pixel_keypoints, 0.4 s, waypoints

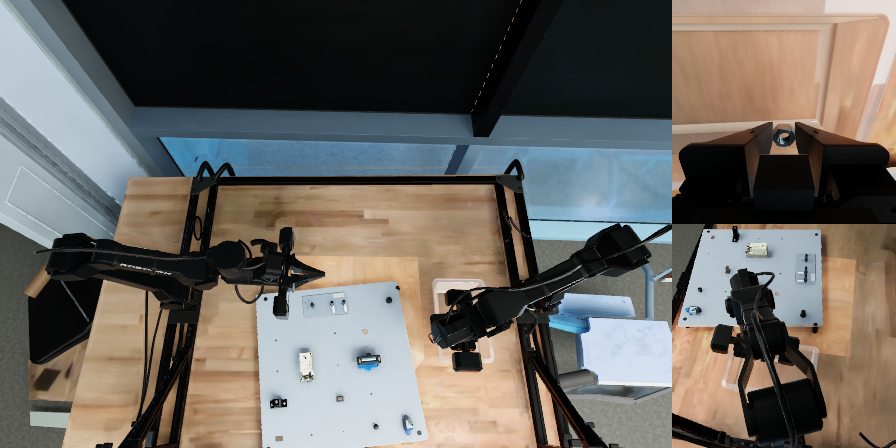R 289 279 1011, -10 48 87, -2 88 -48, 18. Camera 1089, -1 -41 -91

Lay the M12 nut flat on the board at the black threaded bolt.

R640647443620660445621673454
